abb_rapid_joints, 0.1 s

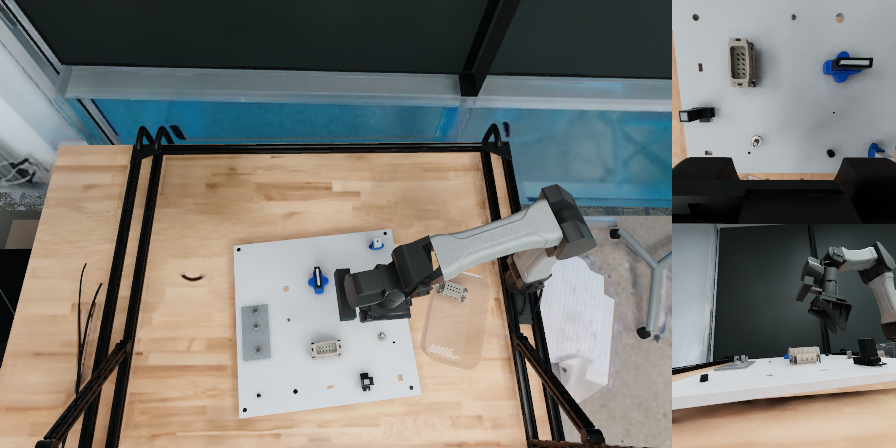R joints 14 100 83 -62 2 7, 311 79 118, 19 2 -98, 12 -99 1, 36. Camera 446 308 1057, -2 -40 -92, -100 1 1
MoveAbsJ [14.1,100.2,83.4,-62.5,1.5,7.0], vmax, fine, tool0;
g_MoveTo 36.5;

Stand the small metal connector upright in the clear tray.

MoveAbsJ [19.9,103.2,82.7,-58.2,2.8,9.9], vmax, fine, tool0;
g_MoveTo 36.3;
